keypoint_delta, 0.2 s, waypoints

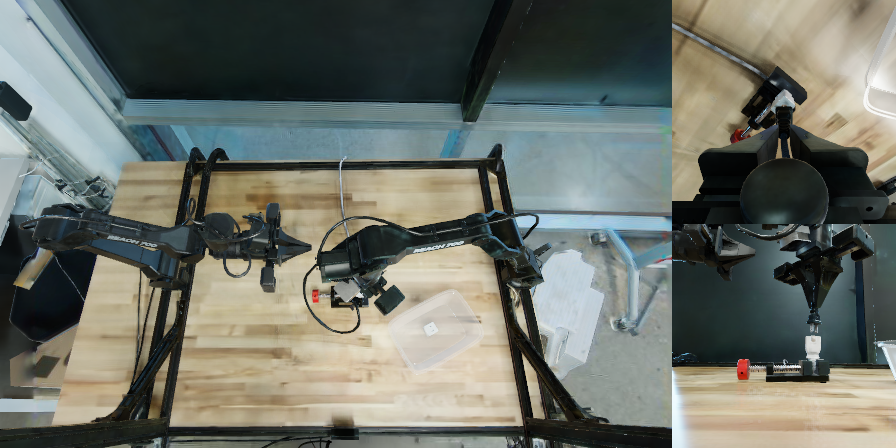R 55 892 256, -3 100 1, 65 3 -76, 10. Camera 1031, -1 91 42, 100 1 0

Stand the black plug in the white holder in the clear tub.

R501499498498500489496501520
